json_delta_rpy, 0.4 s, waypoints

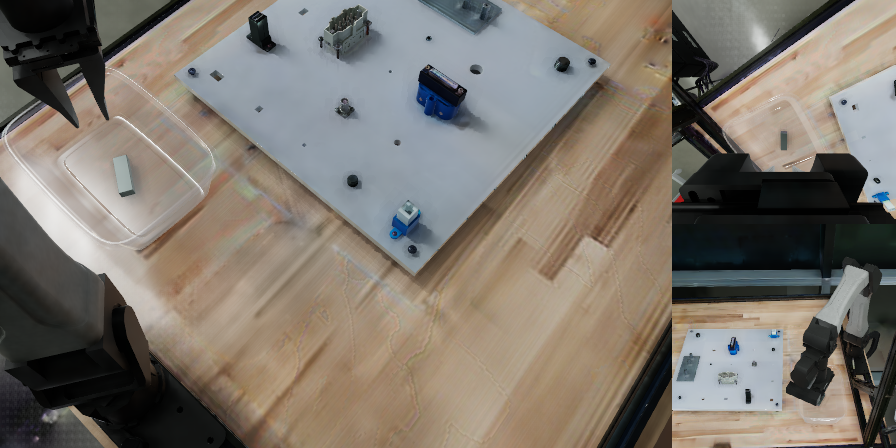R 158 209 105, -1 -2 -100, 86 -51 0, 27. Camera 58 -207 535, 34 30 -89, 65 -76 0

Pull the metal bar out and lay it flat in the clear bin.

{"done": true}
